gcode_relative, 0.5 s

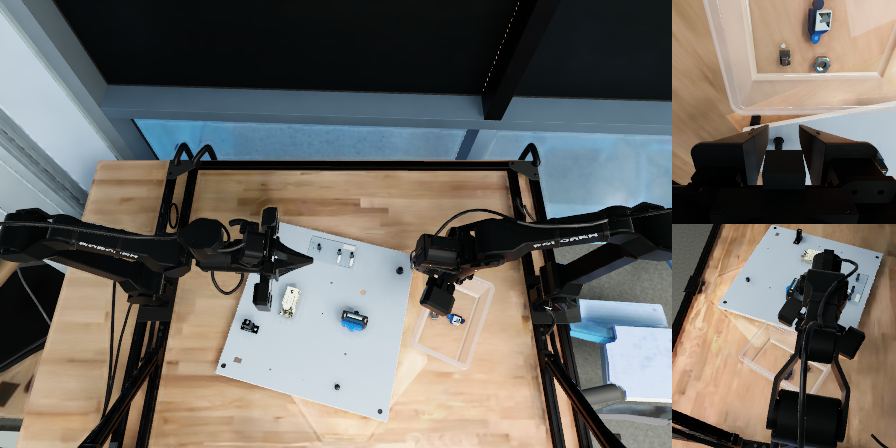R 267 -18 94, 23 -7 -97, 40 92 3, 29. Camera 470 309 1046, 2 -43 -90, -100 -2 -1

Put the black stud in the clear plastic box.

G91 G1 X18.4 Y-10.6 Z-8.1 A0.9 B0.9 C0.3 S29.8
